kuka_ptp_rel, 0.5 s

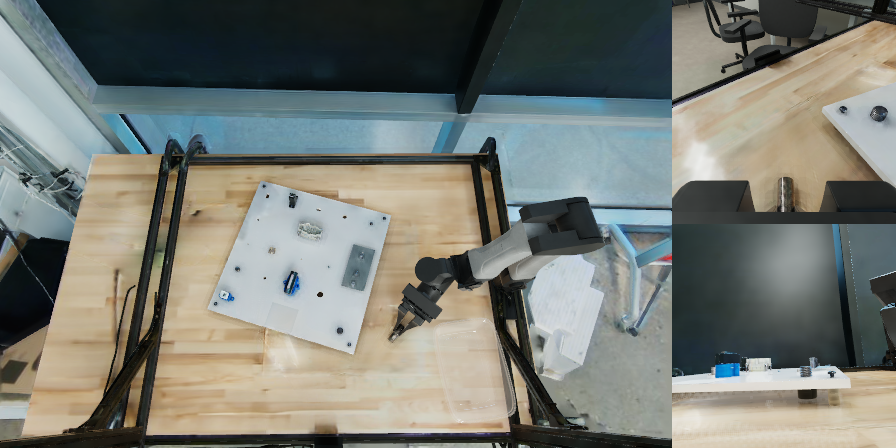R joints 6 87 13 41 -38 -21, 282 124 15, 59 69 -42, 75 -66 -2, 13. Camera 448 294 1081, -1 -39 -92, -100 0 1

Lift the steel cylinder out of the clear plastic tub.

PTP_REL {A1 0.04, A2 0.02, A3 -0.04, A4 0.09, A5 0.04, A6 0.04}
GRIP(0.0)
